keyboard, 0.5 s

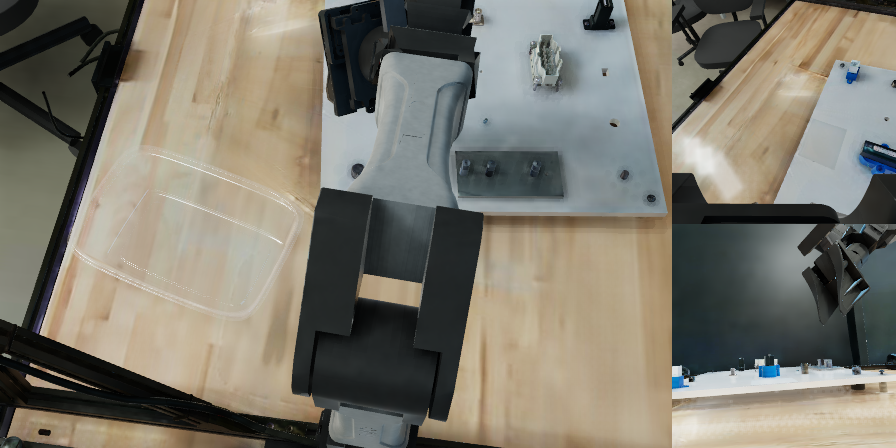R 17 707 552, -40 63 66, 90 15 41, 45. Camera 843, 0 87 48, 100 0 0

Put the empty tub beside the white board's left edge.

> a44 s15 k10 q17 l3
